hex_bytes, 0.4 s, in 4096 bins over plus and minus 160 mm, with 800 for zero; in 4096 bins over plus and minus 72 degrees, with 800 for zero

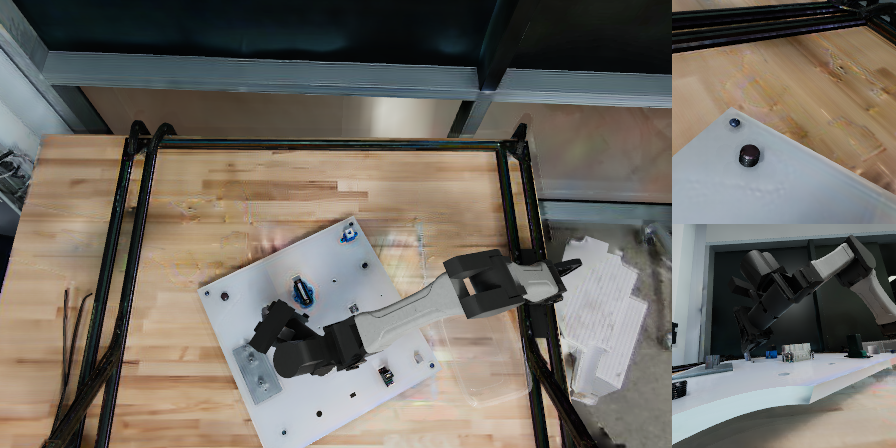R -116 989 207, -73 37 58, 55 -20 81, 13. Camera 1052, 2 93 38, 100 -2 0

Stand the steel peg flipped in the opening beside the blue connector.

7888428227898148D6FFF
